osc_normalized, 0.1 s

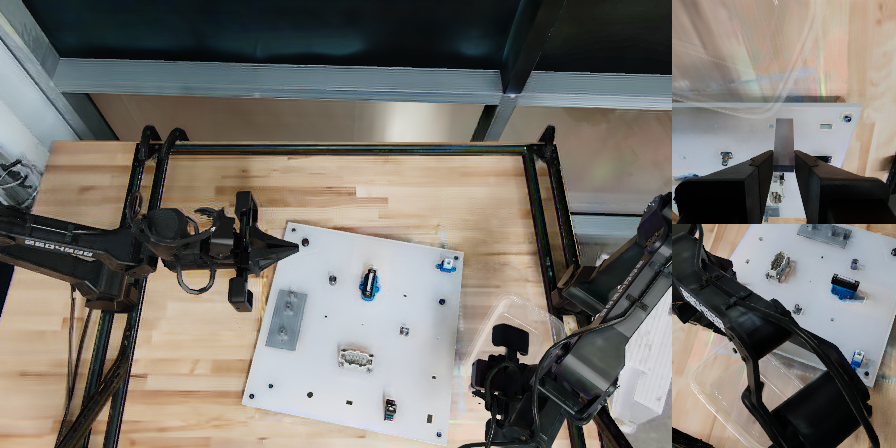R 229 186 128, 40 -9 -91, 19 98 -1, 16. Camera 471 302 1025, 0 -42 -91, -100 -1 0

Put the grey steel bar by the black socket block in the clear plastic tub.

[-0.061, -0.045, -0.007, 0.000, 0.000, 0.000, 1.00]
